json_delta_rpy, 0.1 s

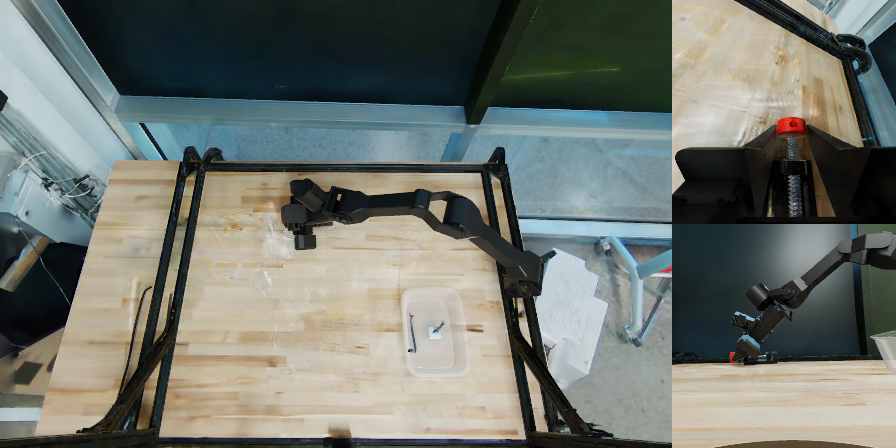R 613 -188 29, 71 -21 -68, 9 -92 38, 32. Camera 476 306 1034, 0 -43 -90, -100 -1 0

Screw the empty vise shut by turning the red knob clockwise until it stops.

{"arm": {"position": {"x": -0.6, "y": -1.7, "z": -0.3}, "rotation": {"roll": -0.3, "pitch": 0.1, "yaw": -0.3}, "grip": 0.32}}
